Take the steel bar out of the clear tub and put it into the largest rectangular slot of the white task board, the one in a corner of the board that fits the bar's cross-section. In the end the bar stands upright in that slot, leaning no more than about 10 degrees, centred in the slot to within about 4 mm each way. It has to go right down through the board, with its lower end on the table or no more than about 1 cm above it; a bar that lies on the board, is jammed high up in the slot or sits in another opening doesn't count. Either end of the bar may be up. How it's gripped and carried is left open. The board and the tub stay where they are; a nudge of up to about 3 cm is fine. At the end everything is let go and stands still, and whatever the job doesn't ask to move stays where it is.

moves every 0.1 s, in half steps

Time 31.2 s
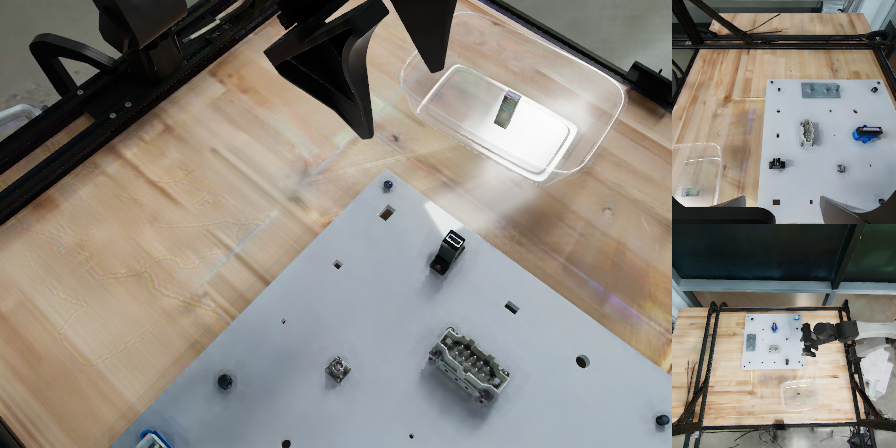C564 R512577313556565448432500427073

R510508510507510502465
R521516519516520502465
R532524531523532504477
R533538535531542507500
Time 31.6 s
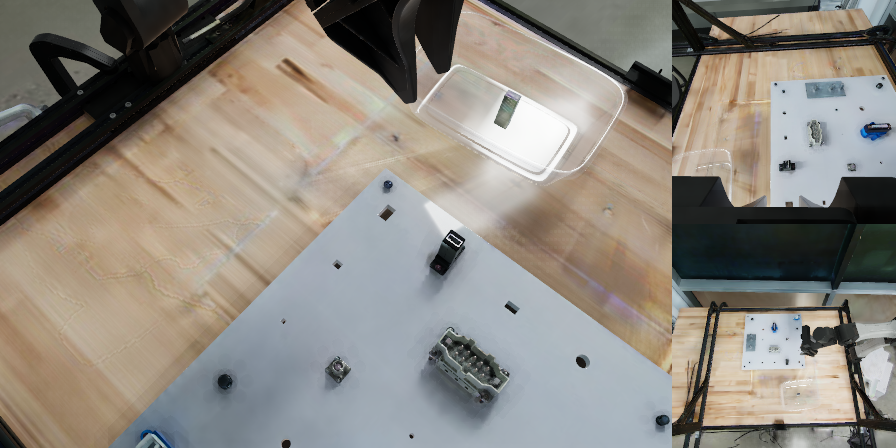C564 R517576316554566448427505431035

R527550538535550511506
R519554537538554511500
R516552537536556513500
R516550537536556513500
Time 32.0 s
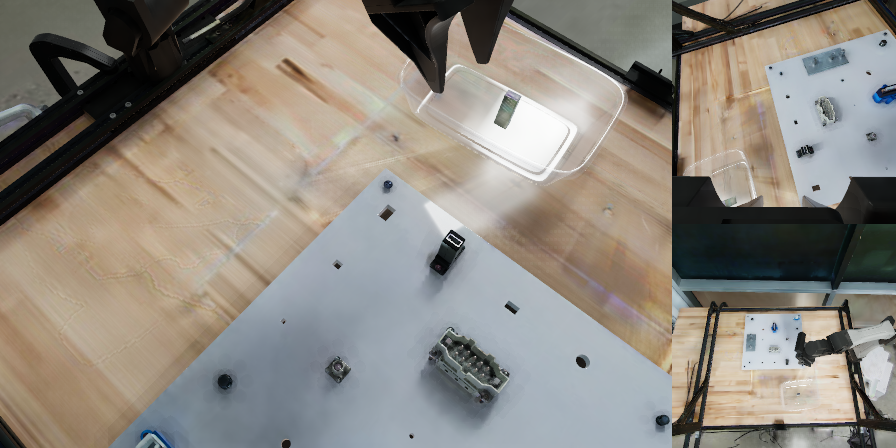C564 R524581322541576450415513450038

R518548540536554513500
R517550542536554513500
R516550543536554513500
R517550544535554514500
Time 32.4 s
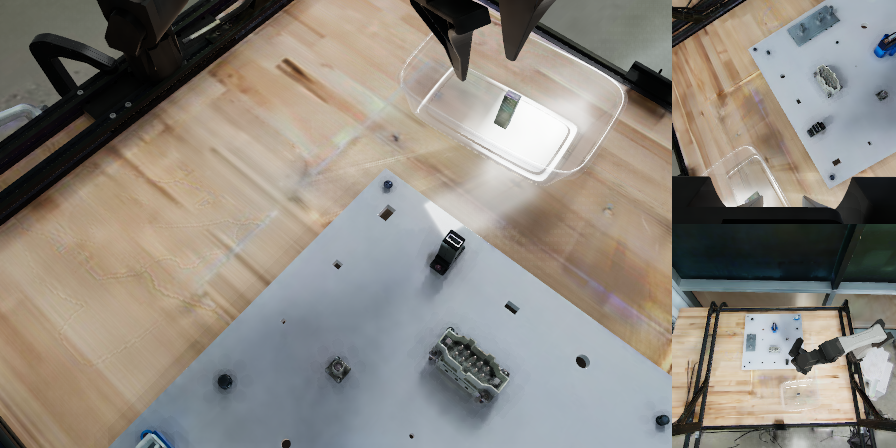C564 R531585328529585455405518473038

R518548546535552514500
R518548546535552514500
R517550547535552514500
R518550549536552513500
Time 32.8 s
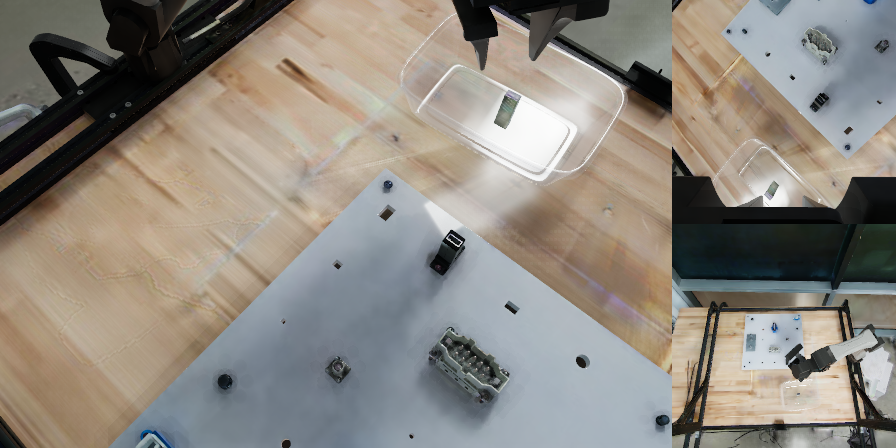C564 R537590333517591463402518499038

R521550552536550513500
R522550553539550513500
R522550553539550513500
R522552553539550513500
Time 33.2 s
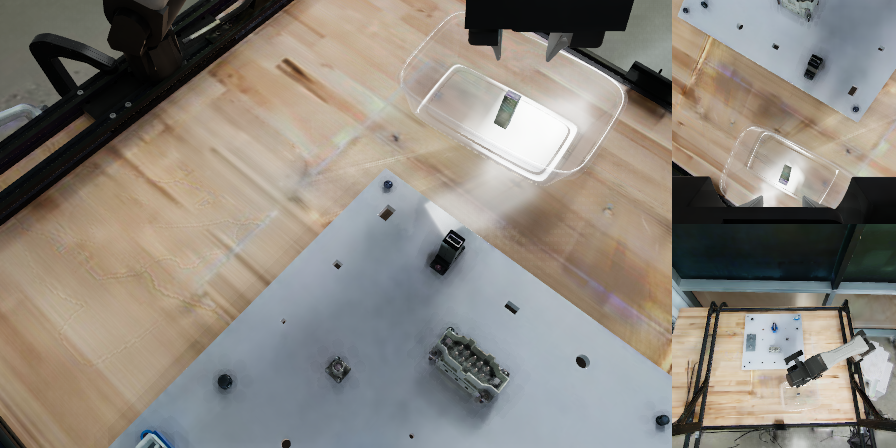C564 R543595339508597475404514524038

R510542540529536511500
R510540537527534511500
R510538534525530509500
R513538534525530509500
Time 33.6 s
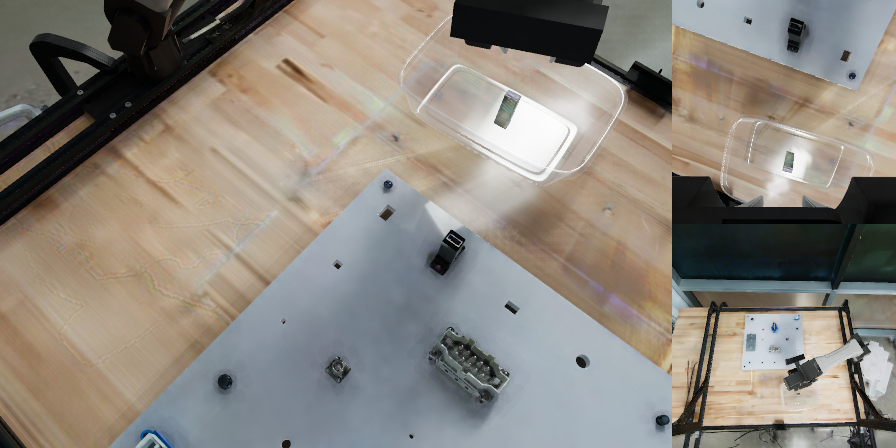C564 R546599343504599486409510541038

R506536527521522511500
R503534524518518511500
R502530520515516510500
R504530519514516509500
